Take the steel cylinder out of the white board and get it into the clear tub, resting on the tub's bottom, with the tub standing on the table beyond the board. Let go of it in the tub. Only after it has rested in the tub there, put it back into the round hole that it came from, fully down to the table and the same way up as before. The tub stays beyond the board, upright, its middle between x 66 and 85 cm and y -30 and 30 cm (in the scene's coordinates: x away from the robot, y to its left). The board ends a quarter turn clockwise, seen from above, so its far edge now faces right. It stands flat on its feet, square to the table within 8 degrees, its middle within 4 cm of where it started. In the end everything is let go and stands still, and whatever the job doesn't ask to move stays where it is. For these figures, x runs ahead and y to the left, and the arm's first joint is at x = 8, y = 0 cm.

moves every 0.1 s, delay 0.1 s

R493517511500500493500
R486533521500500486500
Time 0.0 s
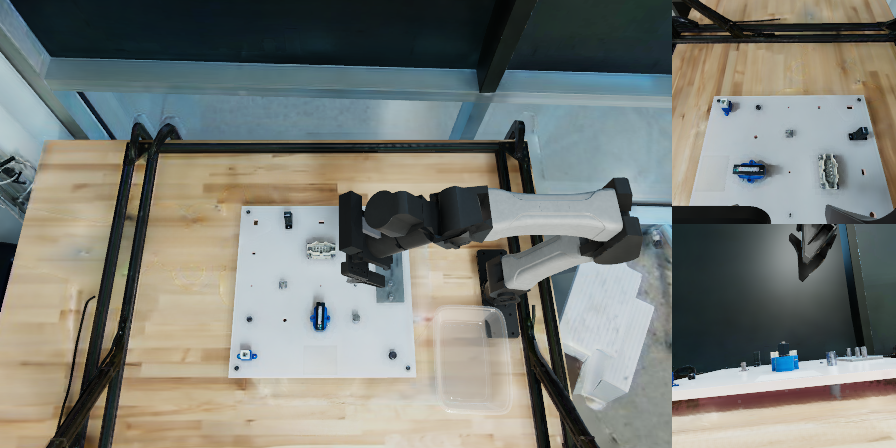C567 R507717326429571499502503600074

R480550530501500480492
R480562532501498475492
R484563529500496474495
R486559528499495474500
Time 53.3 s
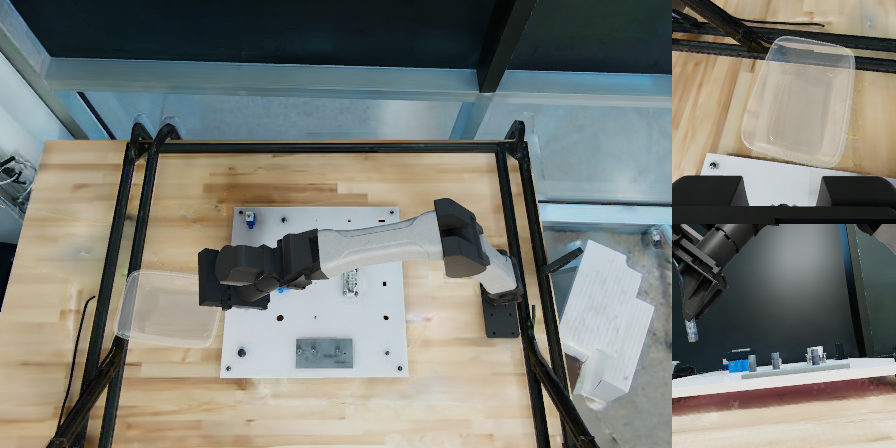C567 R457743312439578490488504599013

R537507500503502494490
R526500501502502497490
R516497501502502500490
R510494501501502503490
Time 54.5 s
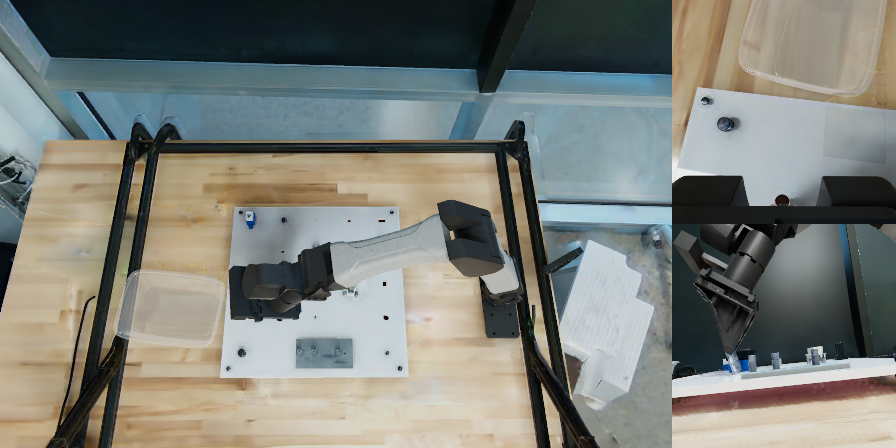C567 R471757311450586491489504599013

R499491500501501505490
R499490501501501504490
R500490501501501503490
R500490501502501503490
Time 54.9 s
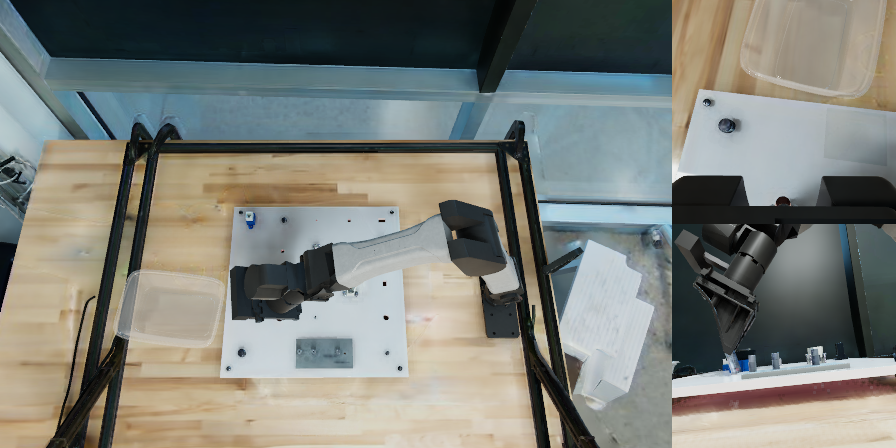C567 R471757311448585491489504599013

R500490501502501503490
R500490501501501503490
R500490502501501503490
R500491502501501503490
R499491501501501503490
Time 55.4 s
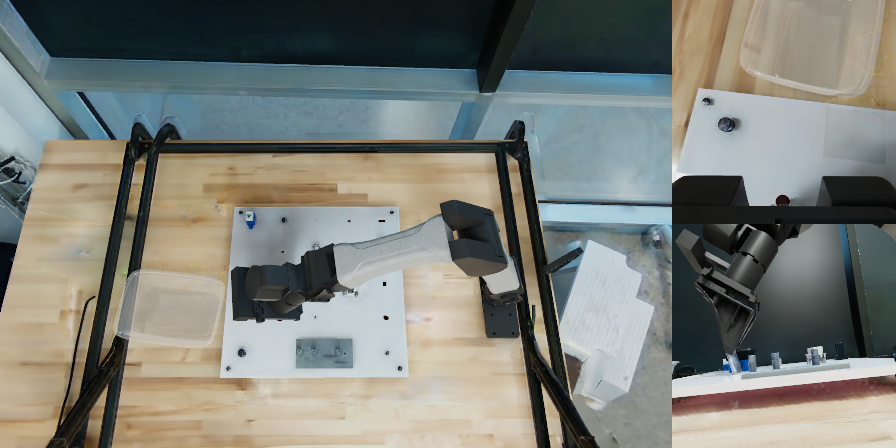C567 R472757312448585492490502599013

R497491500
R497493499
R497496499
R497498499
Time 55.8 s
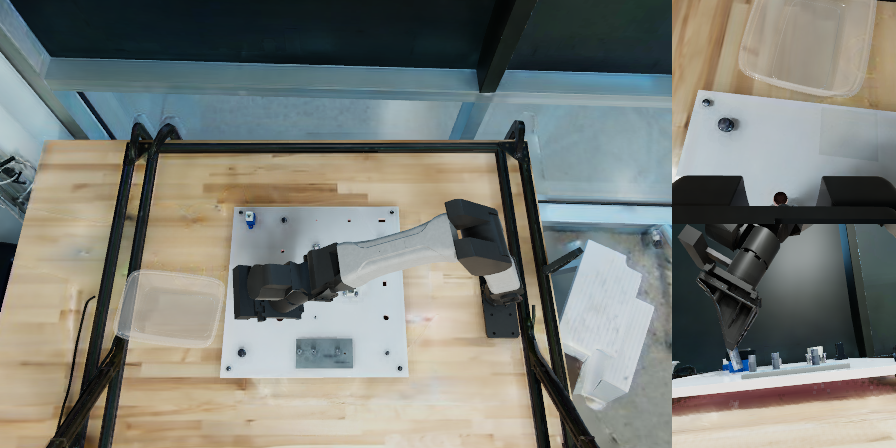C567 R472755312447584493490502600013

R498499499
R498499499
hold
hold
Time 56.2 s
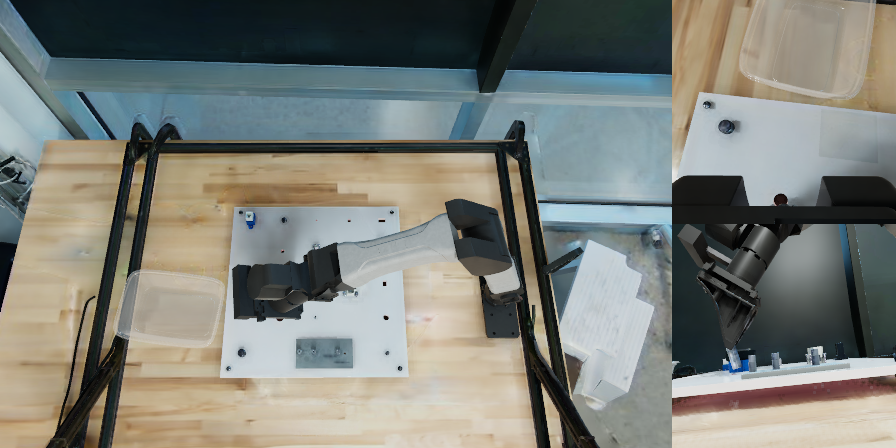C567 R471755312446584493490502599013

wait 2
R500503498
R500507496
R501510497
R502514498
R503515501
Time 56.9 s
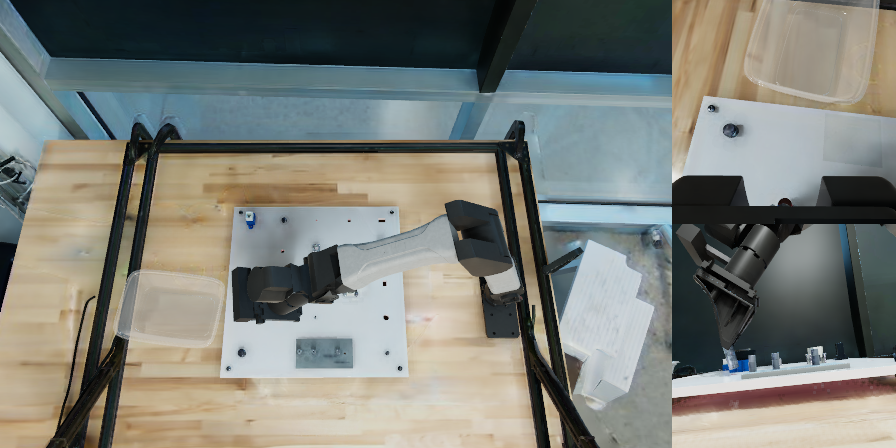C567 R471756310445583493490502599013

R502514502
R501513501
R501513501
R500513501
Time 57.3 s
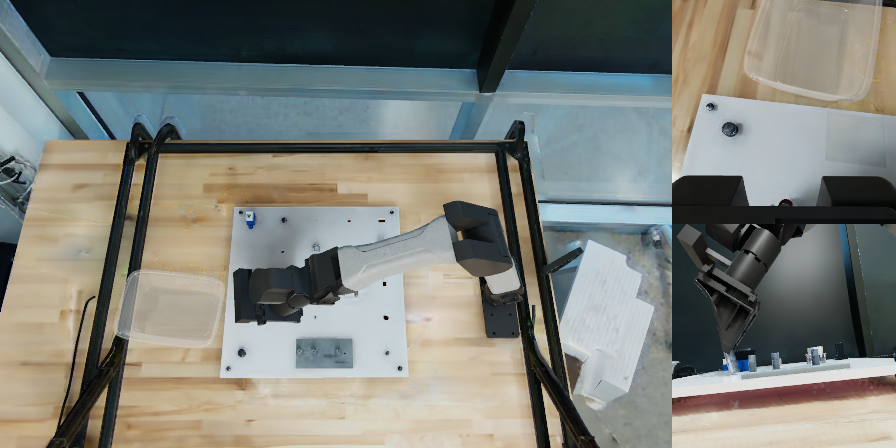C567 R471756310444583493490502599013

R501514501
R501515502500500497490
R501515502500500496490
R502515502500500497490
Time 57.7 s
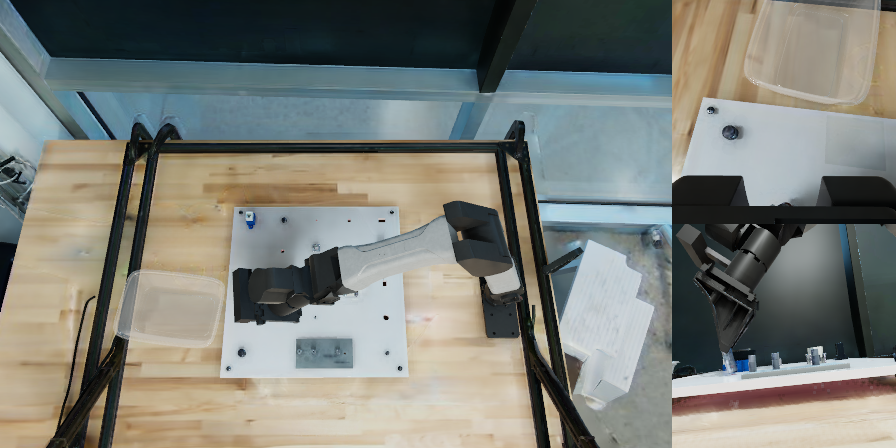C567 R470756310443582492490502599013

R503515502500500497490
R503515502
R505515502500500498490
R506514502500500500490
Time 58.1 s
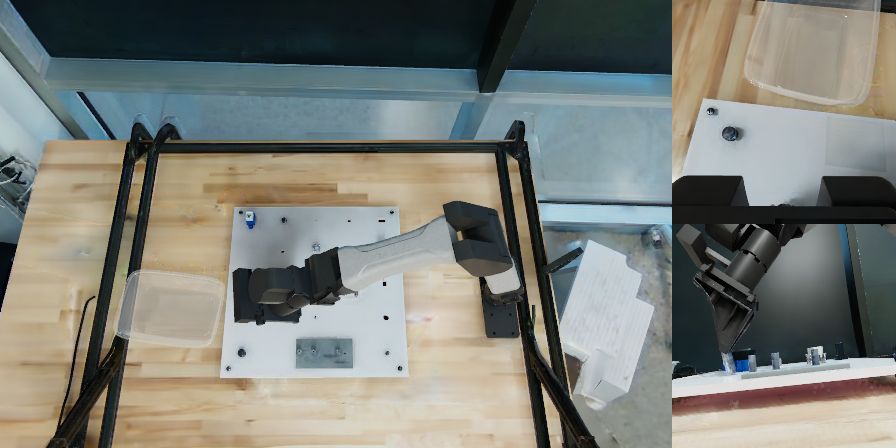C567 R470757310443582492490502599013

R506512501500500502490
R507512501499500503490
R507511502499500503490
R508512502499500504490
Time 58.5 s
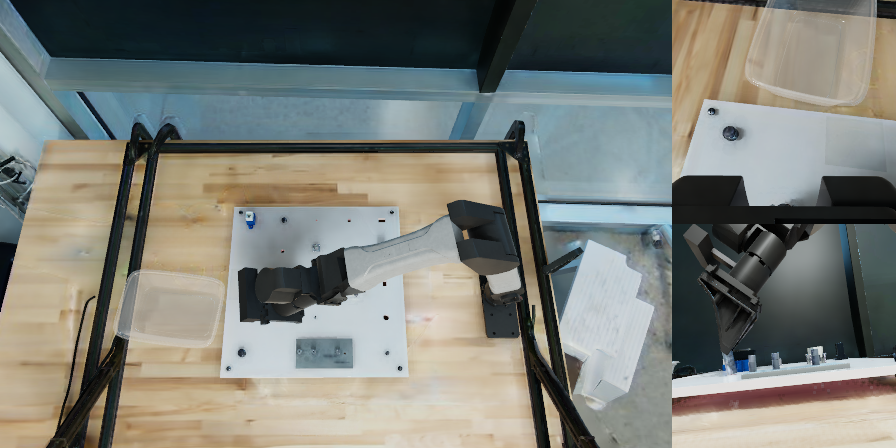C567 R470757310438578492490502599013

R508512502499500504490
R508512502499500504490
R507512501500500503490
R507512501500500502490
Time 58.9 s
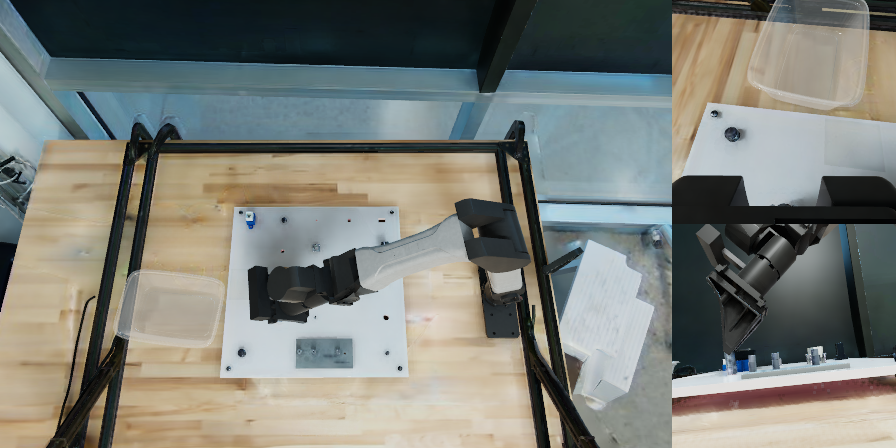C567 R471756310432572491489502599013

R506512501500500502490
R505512502
R506513502500500500490
R506513502
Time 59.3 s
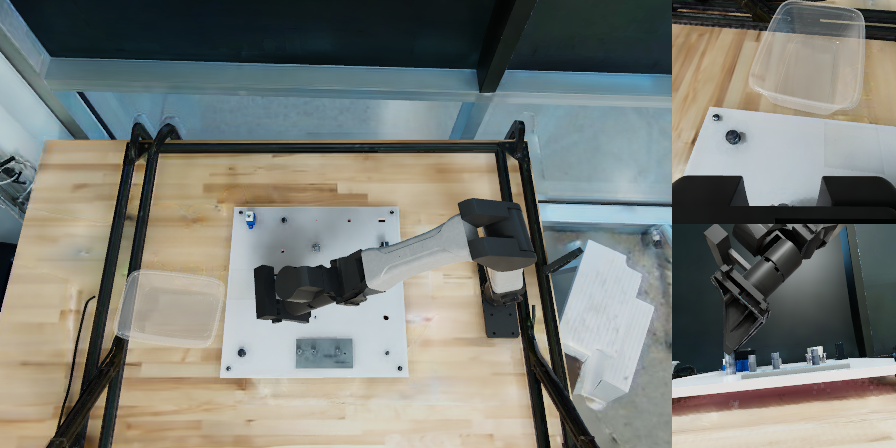C567 R471756310428569491489502599013

R506513502
R507513502501500496490
R508513502501500496490
R508513502501500495490
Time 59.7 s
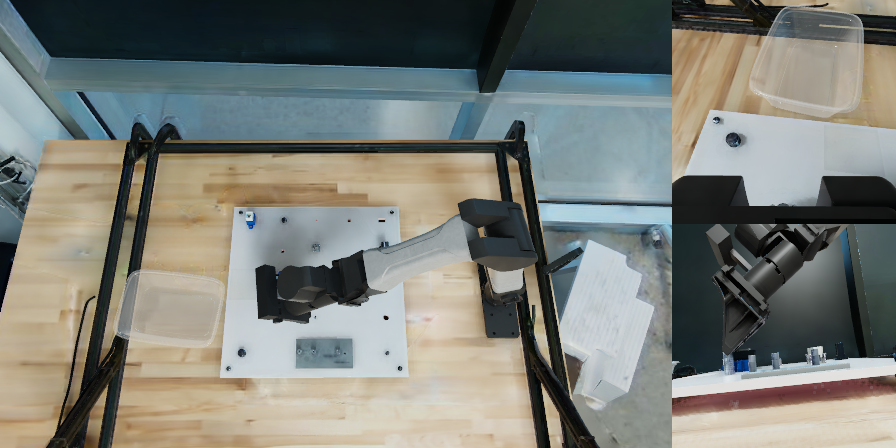C567 R470756310427567490489502599013

R508512502501500495490
R509512502501500495490
R508512502501500495490
R508512502501500495490
R508512502501500495490
R508512501501500495490
R508512501501500495490
R508511501501500495490
R508511502501500495490
R508511502501500495490
R508511502501500496490
R508511501501500496490
R508511501501500495490
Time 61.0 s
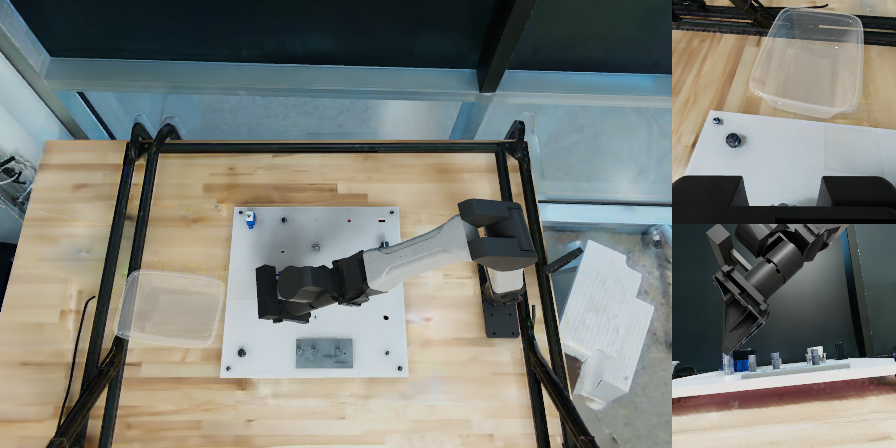C567 R470756310426567490489502599013

R508511501501500495490
R507511501501500495490
R498495500501500495490
R489478499501500495490
R489465499501500495490
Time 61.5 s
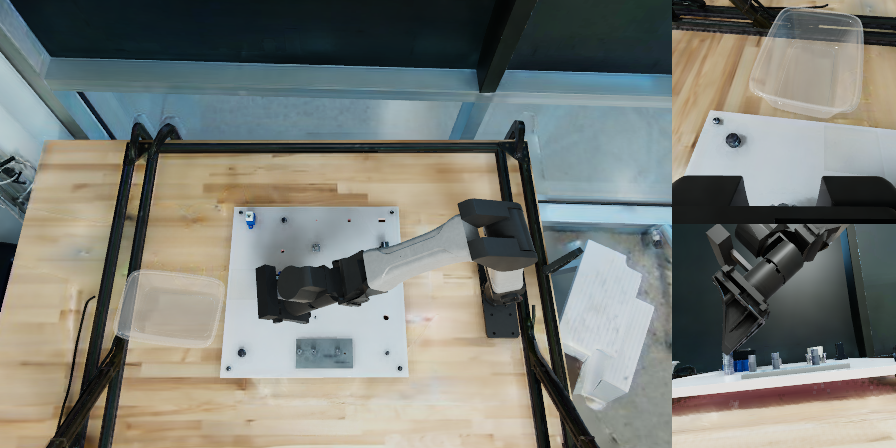C567 R470756310429569491489502599013

R491453499
R490453498499500504490
R484455497498500509490
R480457497498500512490
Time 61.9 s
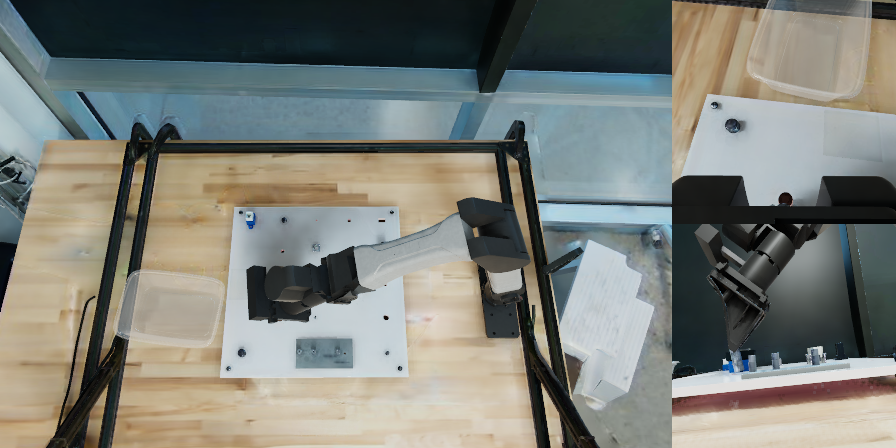C567 R474756311439579492490502599013

R476455496498500515490
R473453495498500516490
R473453495498500516490
R474455497498500516490
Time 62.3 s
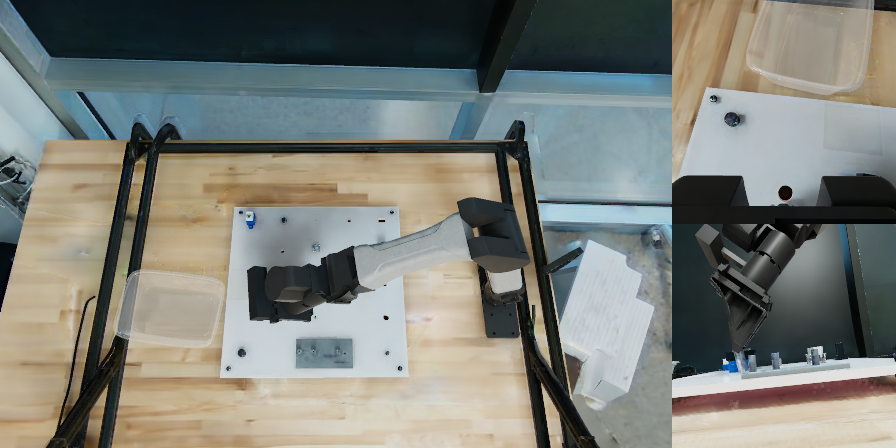C567 R473755311439578492490502599013

R479461497498500514490
R485471498498500511490
R488481498499500508490
R492491499499500505490
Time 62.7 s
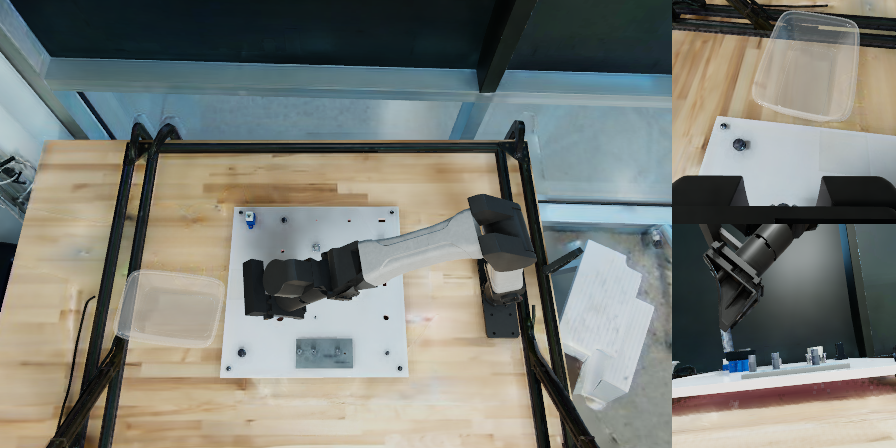C567 R469746310431572491489502599013

R496498500
hold
R501502500
R501503499
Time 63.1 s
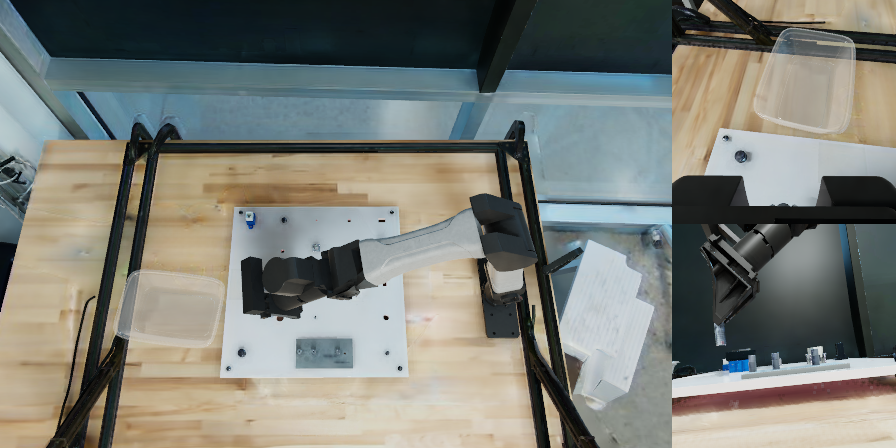C567 R467744310429570491489502599013

R502503500
R502503500
R502503500
R502503500
R502503500
R502503500
R504506500501500491490
R507510502502500484490
R509515503503500480490
R513527503503500476490
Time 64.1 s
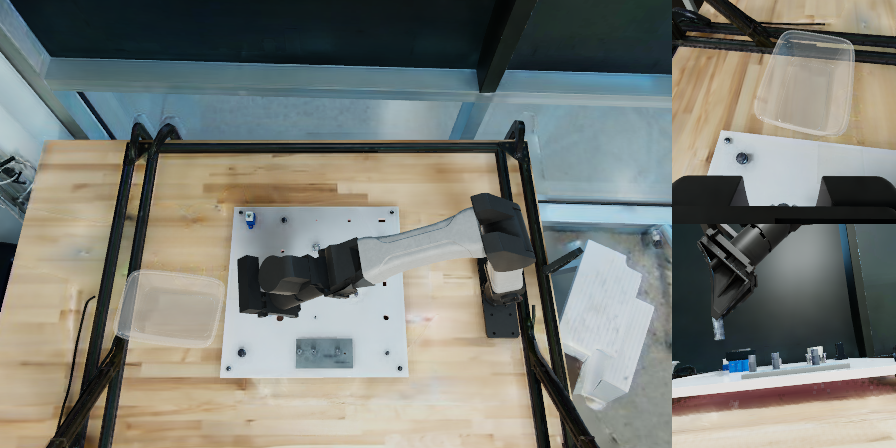C567 R465740310430571491489502599013

R521542503503500477490
R523547503503500479490
R522542503502500484490
R517535503502500488490
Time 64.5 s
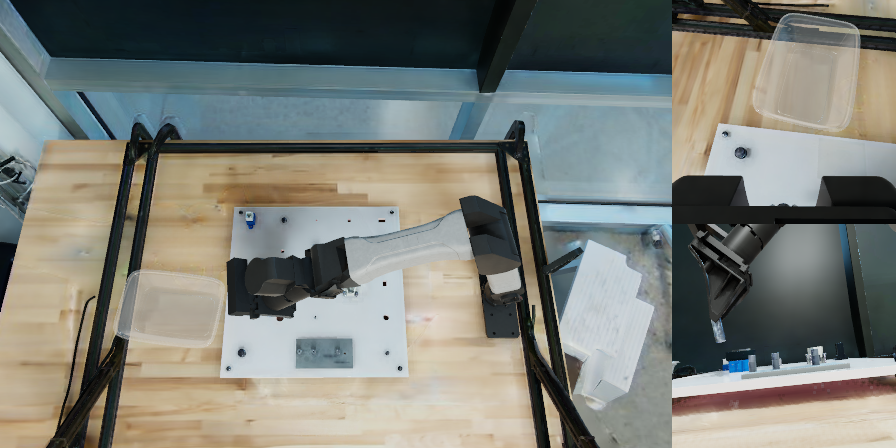C567 R467744310438578492490502599013

R515535503501500489490
R513534502501499490490
R511533502501500491490
R510533501501500492490
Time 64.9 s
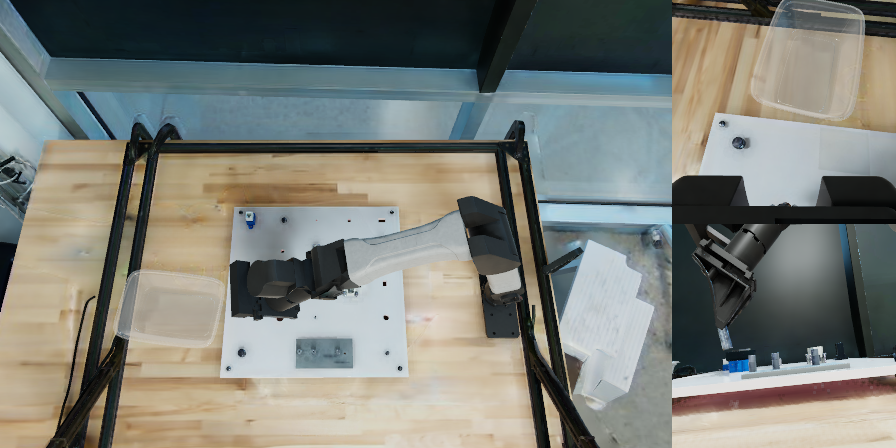C567 R469747310441580492490502599013

R508530501501500493490
R506527501501500494490
R504523501500500494490
R503522501500500494490
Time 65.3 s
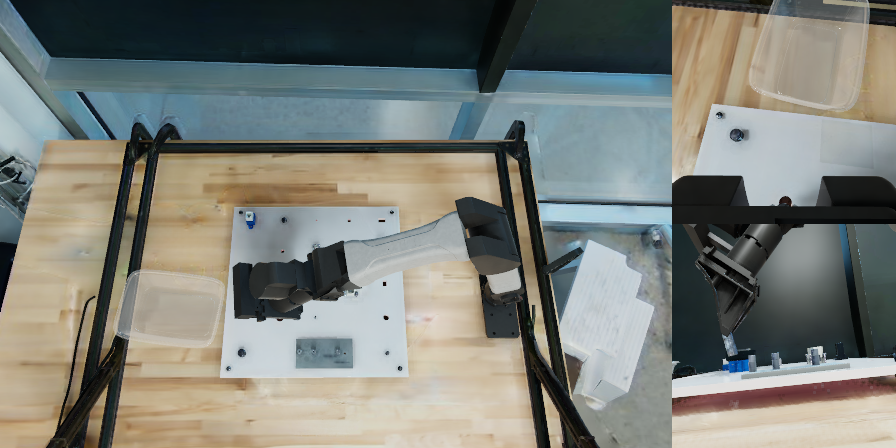C567 R471750310442581492490502599013

R504522501501500494490
R504522501501500494490
R504520501500500495490
R503513500500500497490
